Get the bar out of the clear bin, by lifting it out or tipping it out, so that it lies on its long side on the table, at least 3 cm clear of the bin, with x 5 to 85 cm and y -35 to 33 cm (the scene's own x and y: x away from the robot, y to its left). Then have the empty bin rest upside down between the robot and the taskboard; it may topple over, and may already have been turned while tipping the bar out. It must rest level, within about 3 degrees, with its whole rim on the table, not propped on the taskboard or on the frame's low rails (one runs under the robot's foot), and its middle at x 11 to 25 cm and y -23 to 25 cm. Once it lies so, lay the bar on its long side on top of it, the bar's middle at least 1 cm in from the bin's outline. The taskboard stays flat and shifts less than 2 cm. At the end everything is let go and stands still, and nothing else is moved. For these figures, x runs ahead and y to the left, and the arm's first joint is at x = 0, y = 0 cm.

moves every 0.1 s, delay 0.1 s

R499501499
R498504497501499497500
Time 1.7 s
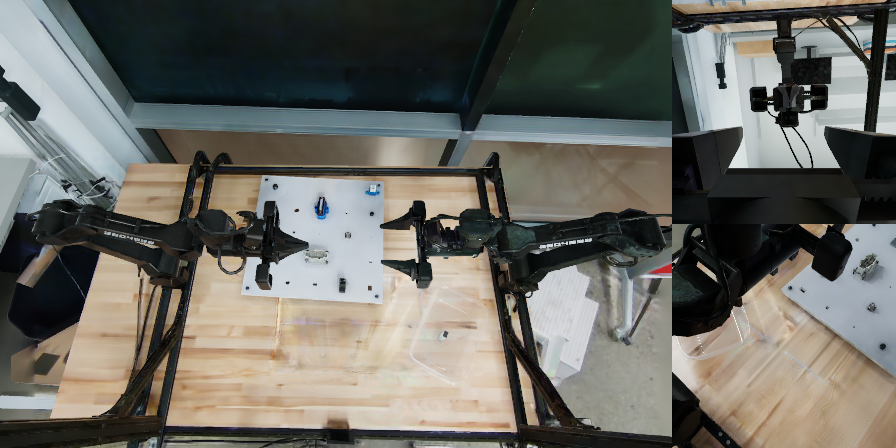C564 R521687330400506503497497400080

R496509493501498494500
R494513489502497491500
R493518486503496489500
R493522482503494487500
R494526478504493484500
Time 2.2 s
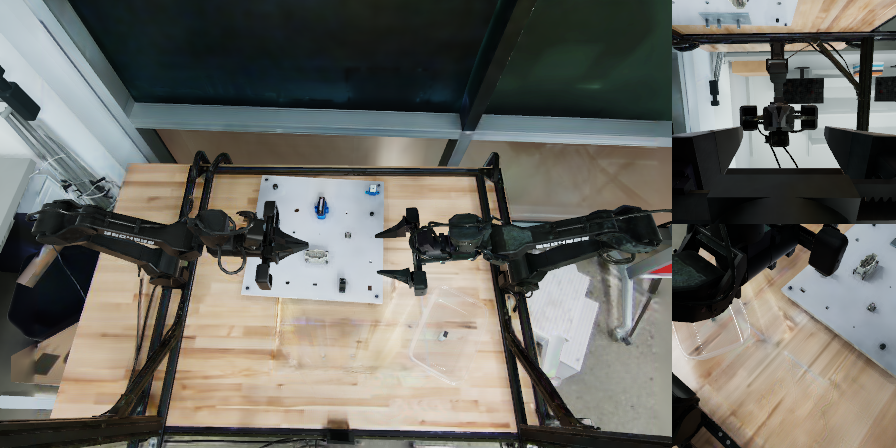C564 R519693326402519498502501400080

R496529475506493482500
R498532473507492480500
R502533472508490479500
R507535470509489478500
R512535470510489478500
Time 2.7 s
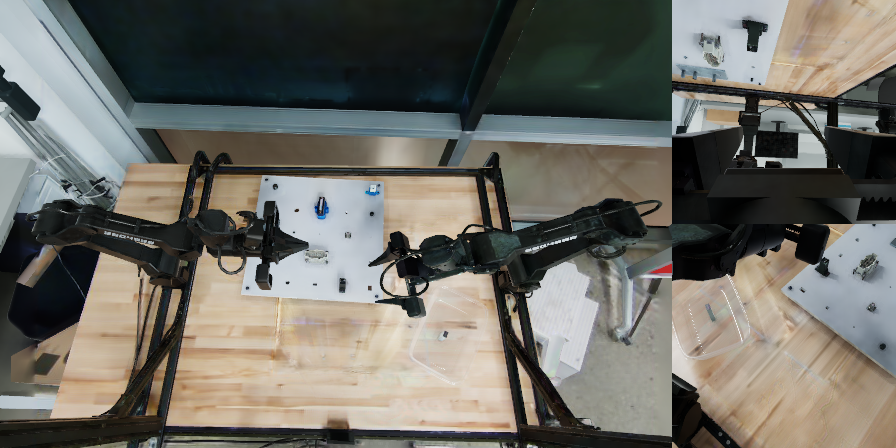C564 R519709313415552489518509402080

R516534470511487477500
R520532472512487477500
R525531473514486477500
R529528476514485477500
R532524479514485477500
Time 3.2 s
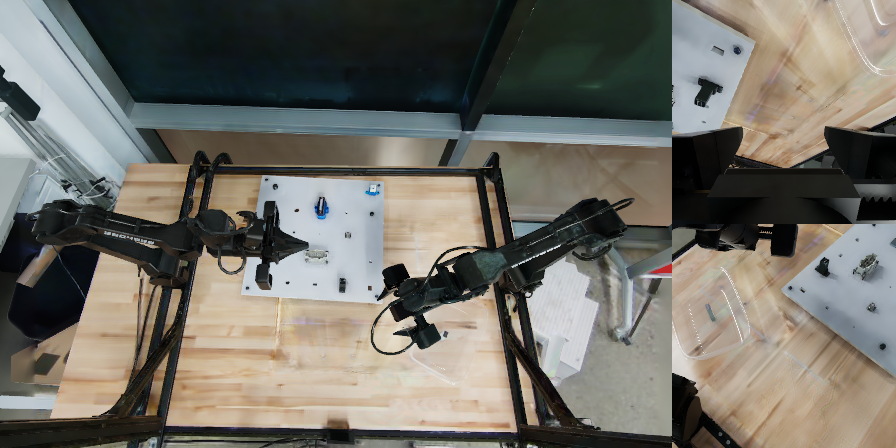C564 R529724298445583487546516412080

R534521482515485478500
R535516484515484479500
R535513489515485479500
R534508491515485480500
R532505494515486482500
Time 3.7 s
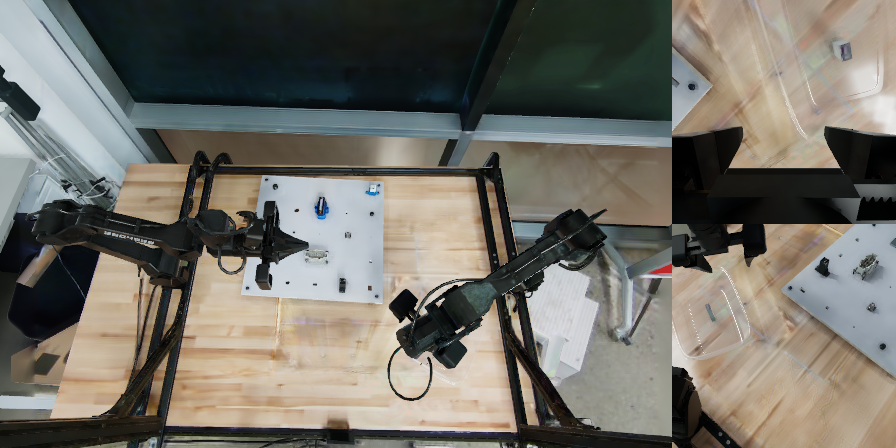C564 R544732291479598499571514431080

R529502496514486484500
R527500497513487485500
R525498499512488486500
R521496500510490488500
R517496501509492490500
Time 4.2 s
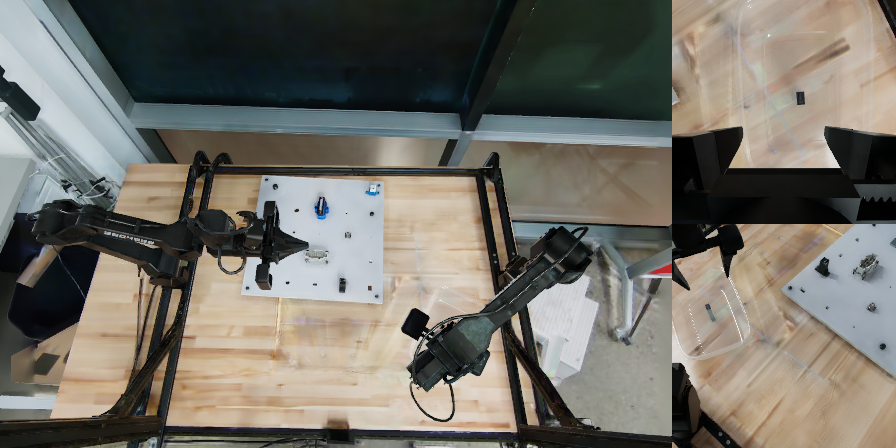C564 R559732289506597522588505454080

R513496500507493493500
R509497500505495495500
R506498500503497497500
R503499500
hold
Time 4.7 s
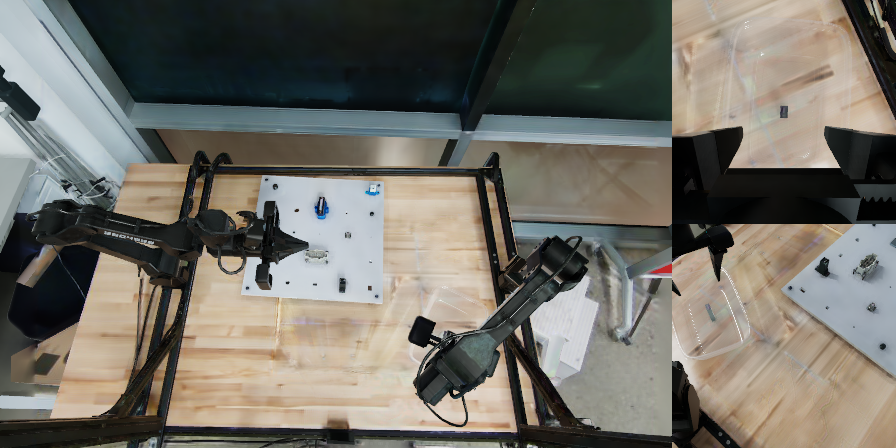C564 R564730289513594532592500462080

hold
hold
hold
R501511503500500500479
R502521505500501500479
R503526507500501500475
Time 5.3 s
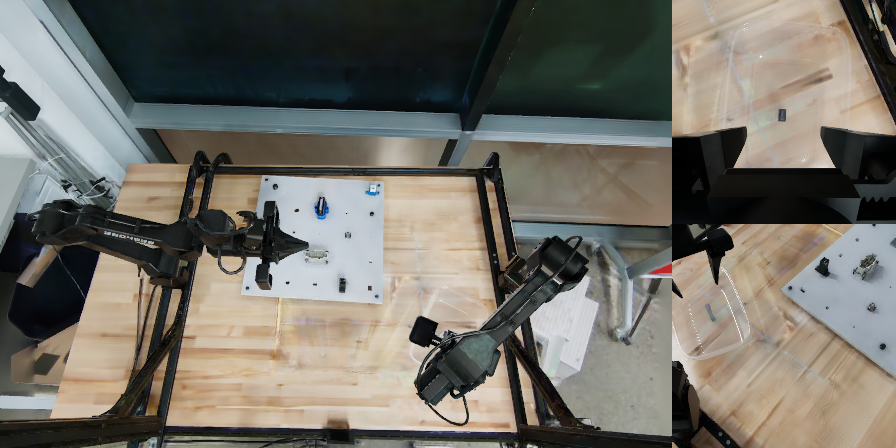C564 R565731289514594533593500462072

R503526508500500500486
R504522507500500500481
R503519506500500500488
R502515505500500500485
R501513504500500500491
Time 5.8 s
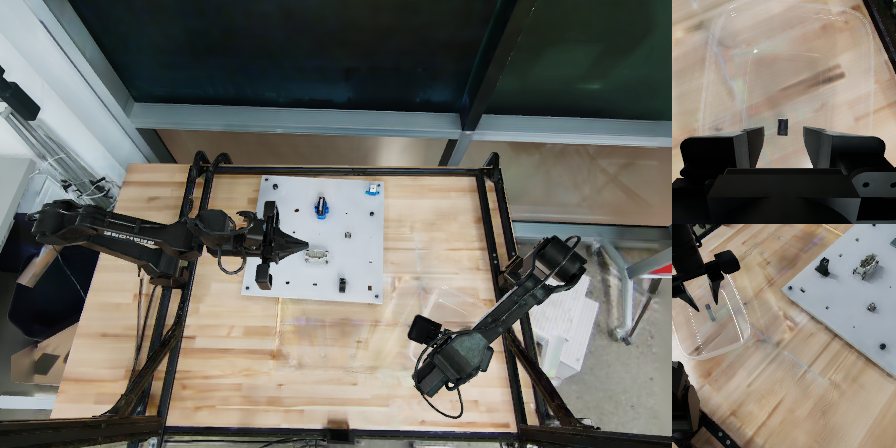C564 R566744293513594532592500462036

R501507502500500501466
R501503501500500500471
R500500500500500500483
R499500500500500500491
R500500500500500500491
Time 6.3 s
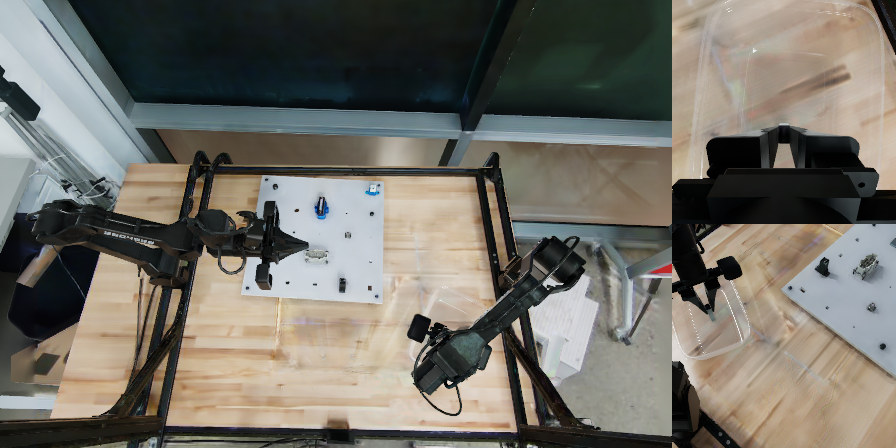C564 R566747294513594532592500462010

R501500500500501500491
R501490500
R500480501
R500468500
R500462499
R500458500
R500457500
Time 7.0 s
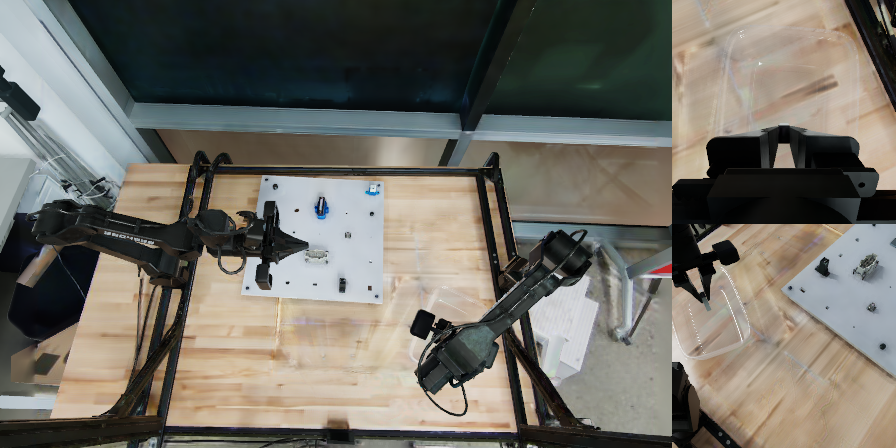C564 R566733294513594532592500461010

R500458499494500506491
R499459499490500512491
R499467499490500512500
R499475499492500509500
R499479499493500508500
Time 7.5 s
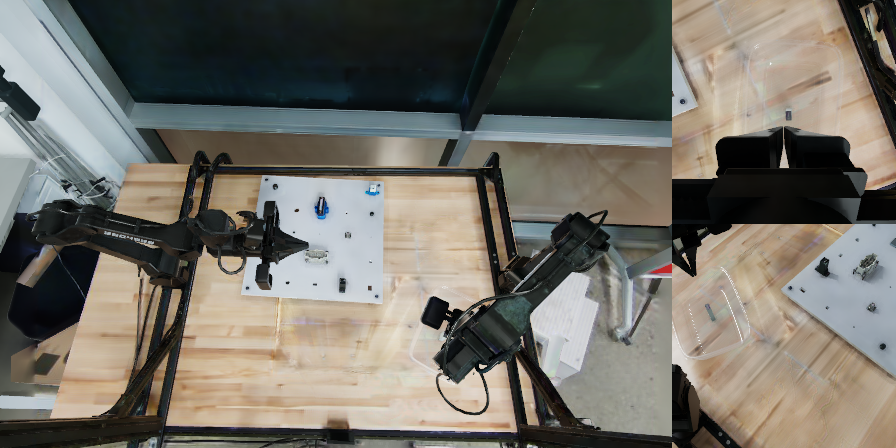C564 R566715293502598522592507461000

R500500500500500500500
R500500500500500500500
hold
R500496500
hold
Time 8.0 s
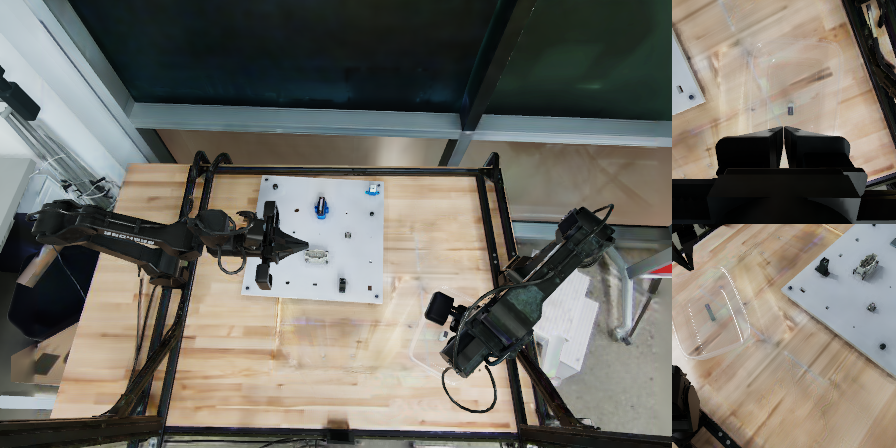C564 R566711293497598518591510461000

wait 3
R498514497501500499536
R498529495503500497536
R498530495503500497527
R498530496503500496508
R499534497503500496500
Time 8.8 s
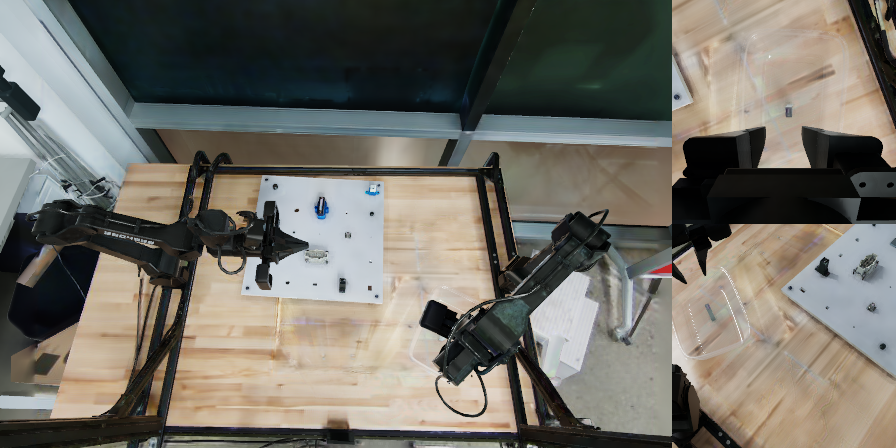C564 R565721292500598521592508461035

R499531497503500496500
R499529498503500496500
R501529500504500496500
R501528501504500496500
R500517500
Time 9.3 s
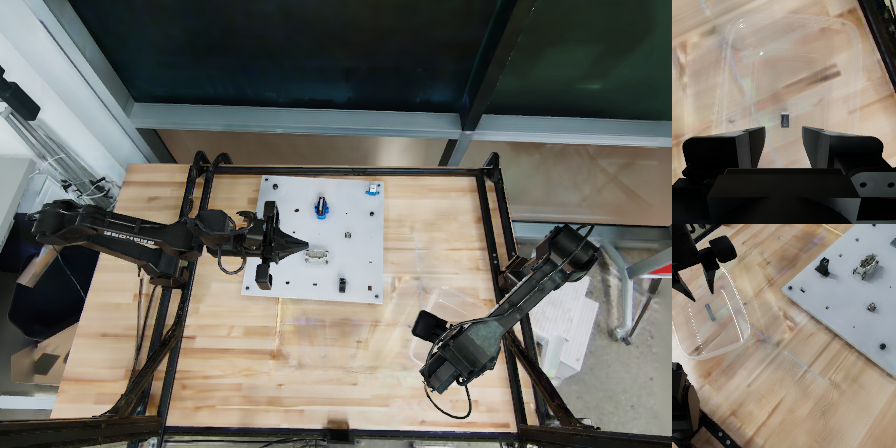C564 R565735292507596527592504461035

R501514502501500498500
R502514503502500498500
R501514503502500498500
R500510502501500498500
R501508502
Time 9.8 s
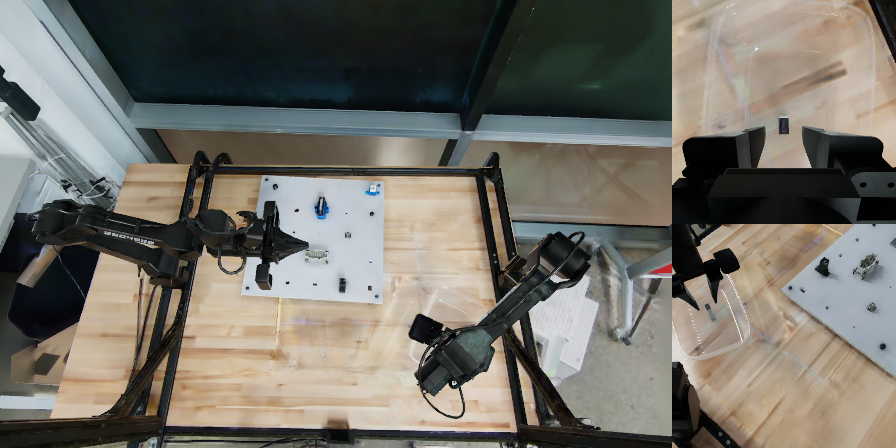C564 R566743292510595529592502461035

R502507501502500498493
R501506501502500499493
R500506501501500499495
R501506502
R501506502
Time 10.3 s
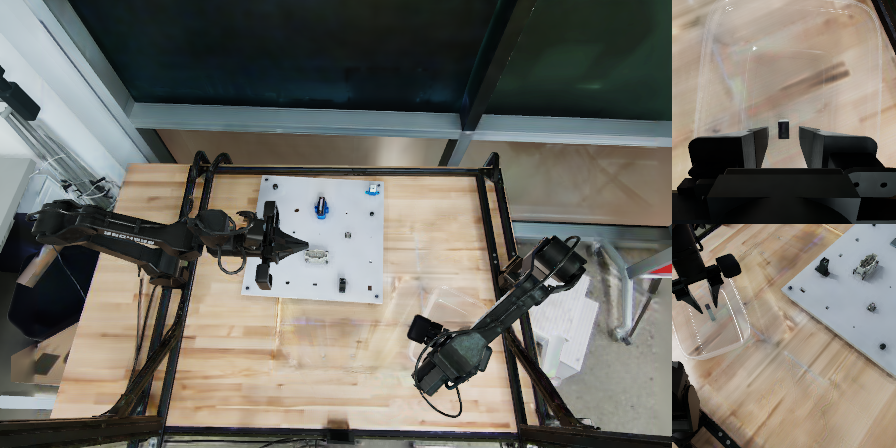C564 R566746293512594531592501461029

R501504501501500499471
R501502501501500499472
R500500500500500500484
R500500500500500500491
R501500500500500500491
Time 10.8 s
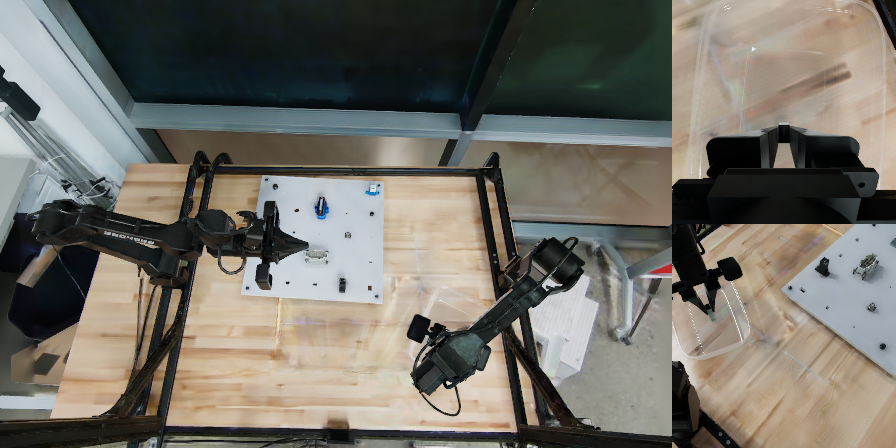C564 R566747293513594532592500461010

R500500500500500500491
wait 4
R499487500
R498473500
R492464501498504504491
R488463502497508506491
R485470502496512509491
R484477502496514512491
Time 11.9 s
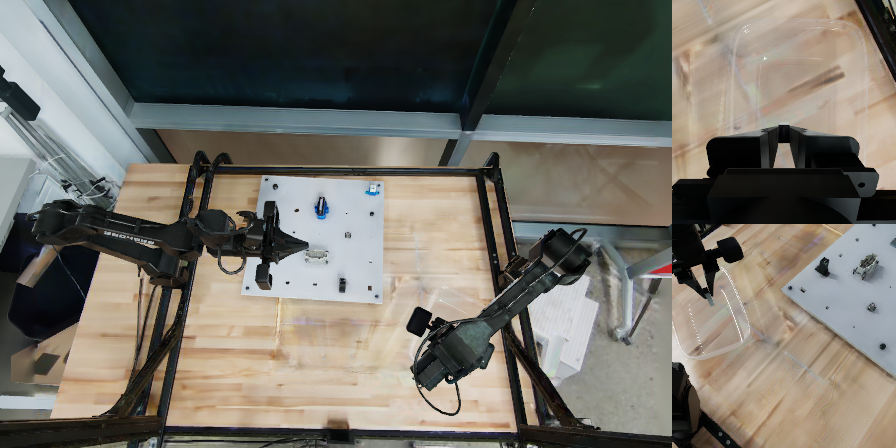C564 R563735294511595529590503457010

R483483503495515512491
R480486503495516513491
R479488504495515513491
R478490503495515513491
R477494503495515512491
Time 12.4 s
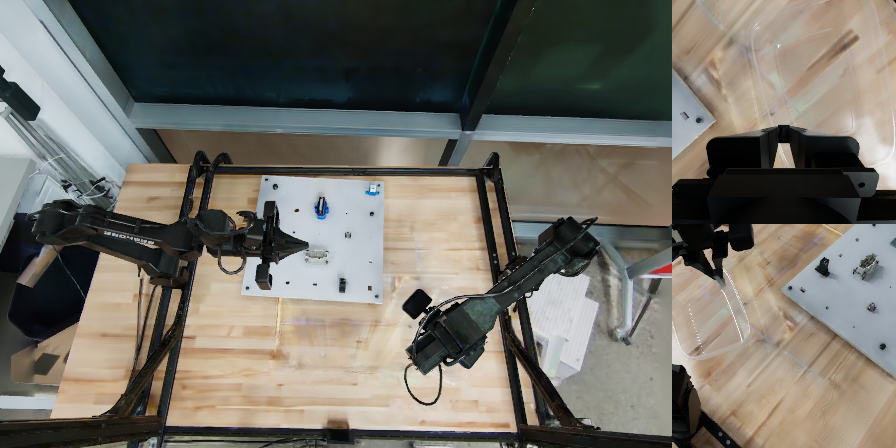C564 R554726295496598520572517433010

R475496504495515512491
R475498504494515513491
R475499505494515513491
R475502504495515513491
R475504505495515512491
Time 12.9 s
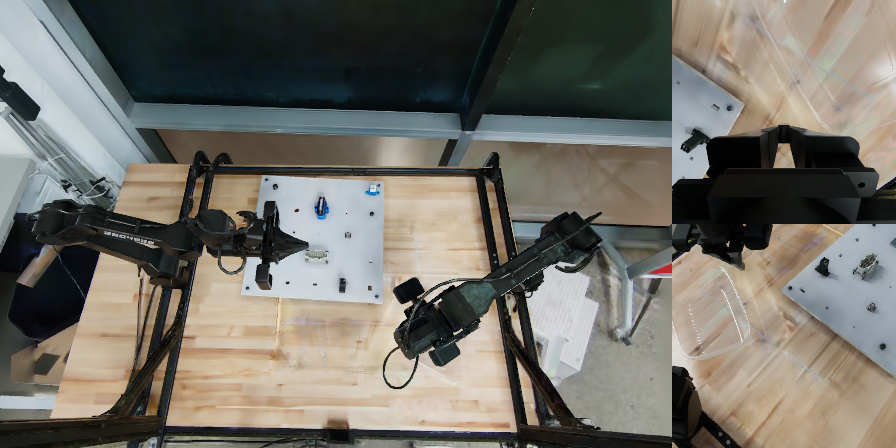C564 R542726297479597514548523415010

R476506505495516512491
R476507505495516512491
R478509504495515512491
R478510504495515512491
R480511504495515513491
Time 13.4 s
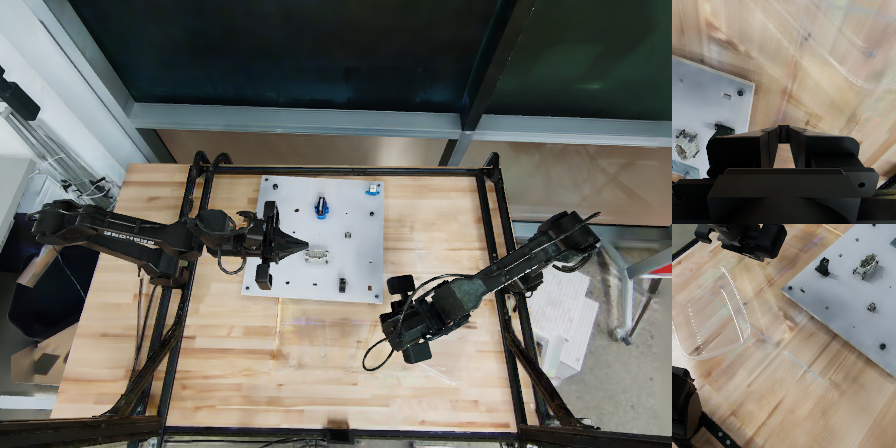C564 R530729299462591514519523404010

R481512504495515513491
R483513504495516512491
R485512503495515511491
R492508502497509507491
R494508501497508507491
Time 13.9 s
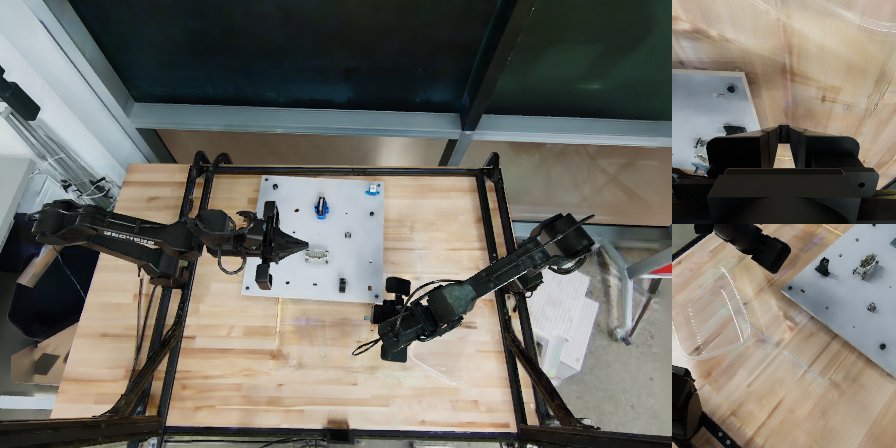C564 R522735300448583519489516402010

R495509501497509507491
R494508502497509508491
R496505502498506505491
R498505501499505504491
R499506501498505503491
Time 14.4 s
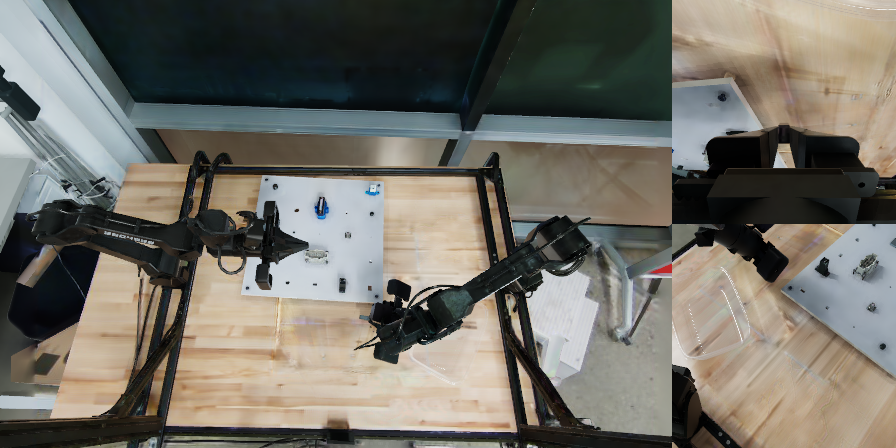C564 R519739301442578522476510403010

R499506500498506504491
R499505500498506505491
R499505500498506505491
R499504501499504503491
R499502501
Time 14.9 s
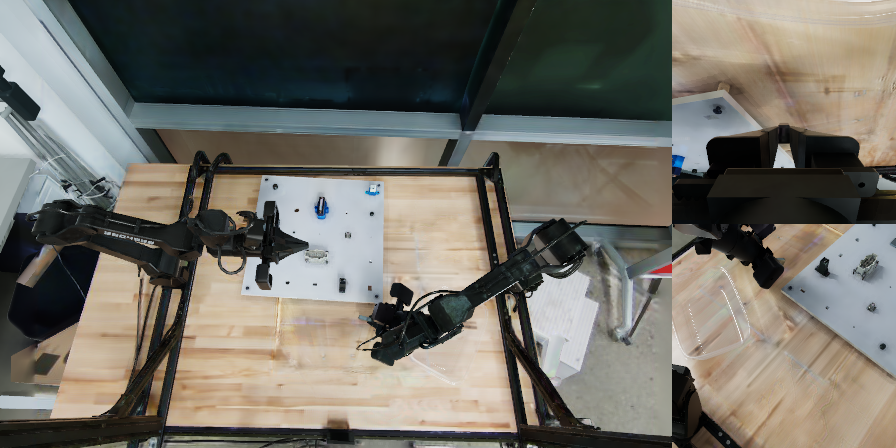C564 R519742301438574526467505406010

hold
hold
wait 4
R498509500500500500507
R497517500
R497516500
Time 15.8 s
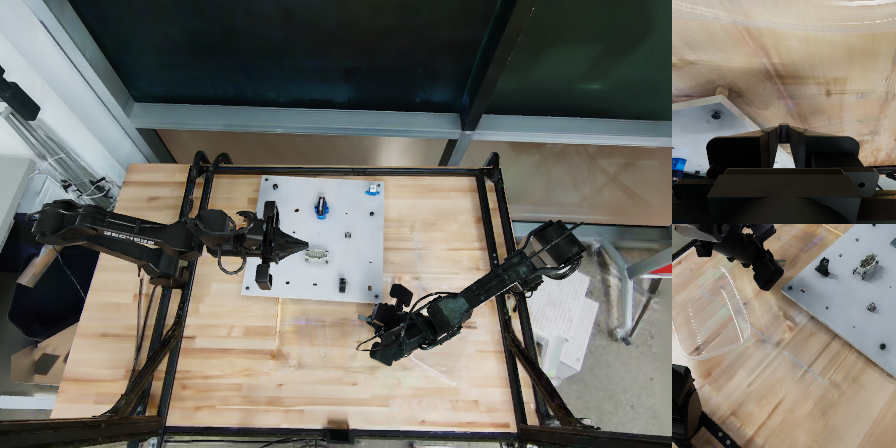C564 R518744301438574526466505406010

R497512500
R497511500
R498510500499500501500
R499508499
R500507499
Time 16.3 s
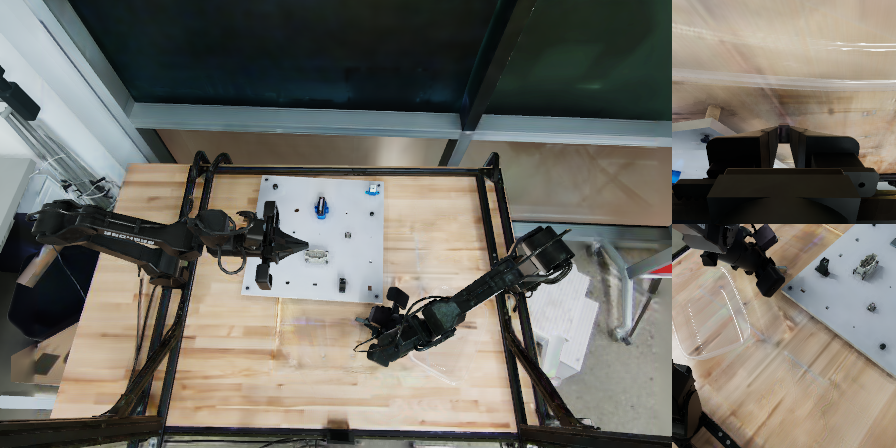C564 R517750301438574526465504406010

R501506499
R502505500
R503506500
R502506499
R502506500
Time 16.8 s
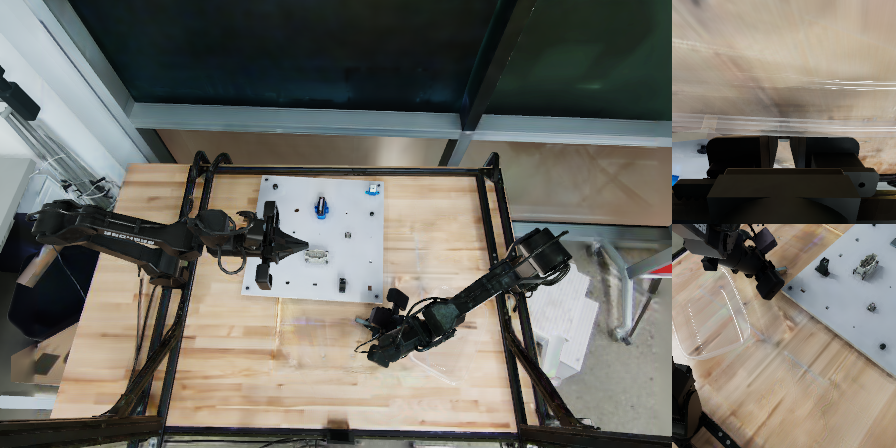C564 R518753301437573526466503406010

R502504500
R501502500
R501502500
hold
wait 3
R501500500500500499522
